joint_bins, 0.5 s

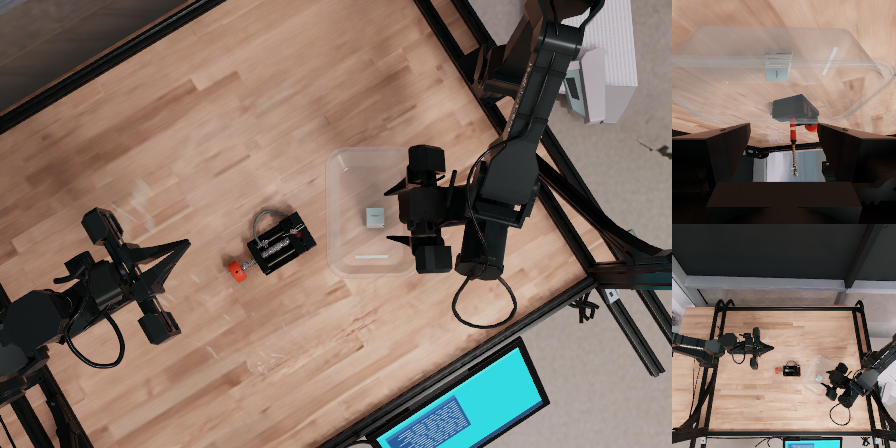R joints 45 81 44 -35 44 67, 271 108 98, 65 -33 -69, 47 88 1, 62. Camera 400 152 1180, -4 -7 -100, -86 52 0

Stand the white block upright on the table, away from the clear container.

131 136 133 118 124 143 196
